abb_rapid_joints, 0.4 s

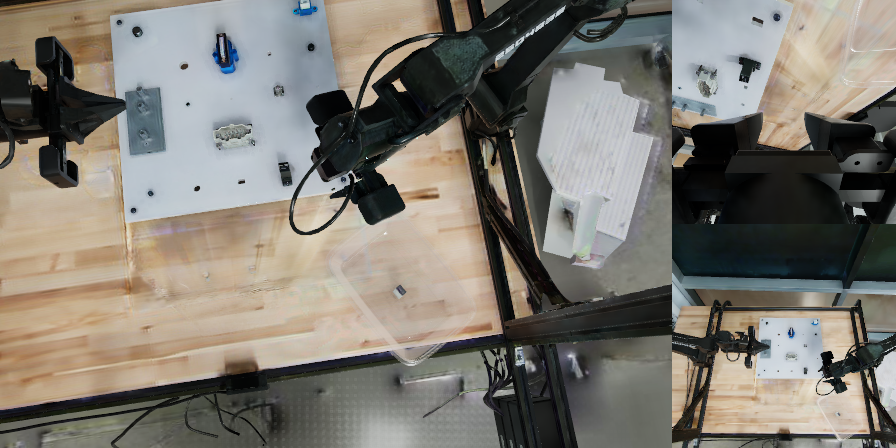R joints 25 69 54 -42 9 2, 285 107 165, 54 10 -84, -33 94 -10, 46. Camera 310 355 983, -3 -21 -98, -99 14 0
MoveAbsJ [25.4,68.7,53.7,-42.4,8.5,2.0], vmax, fine, tool0;
g_MoveTo 45.5;

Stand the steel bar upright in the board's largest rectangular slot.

MoveAbsJ [35.4,89.7,68.0,-62.4,2.9,6.1], vmax, fine, tool0;
g_MoveTo 45.2;
